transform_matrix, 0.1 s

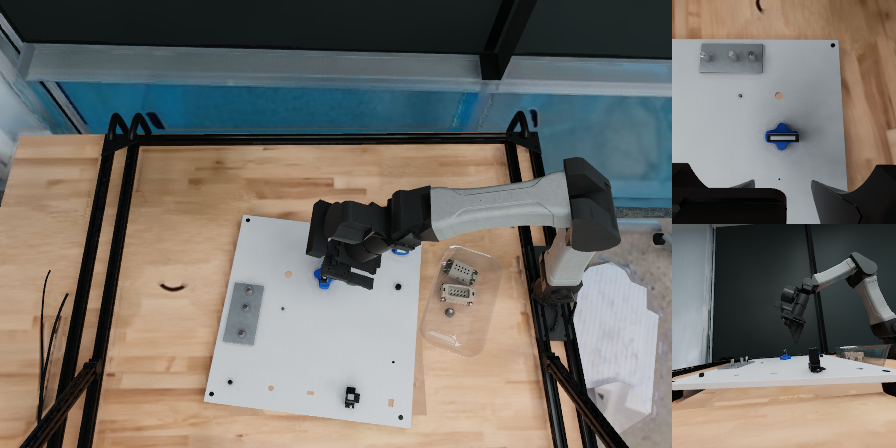R 398 -24 108, 45 -7 -89, -13 -99 1, 68. Camera 450 313 1056, -2 -41 -91, -100 1 2
matrix: 0.882 -0.134 0.451 0.398 -0.116 -0.991 -0.066 -0.024 0.456 0.006 -0.890 0.108; gripper: 0.068

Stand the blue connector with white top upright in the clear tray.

matrix: 0.863 -0.108 0.494 0.421 -0.092 -0.994 -0.055 -0.028 0.497 0.002 -0.868 0.111
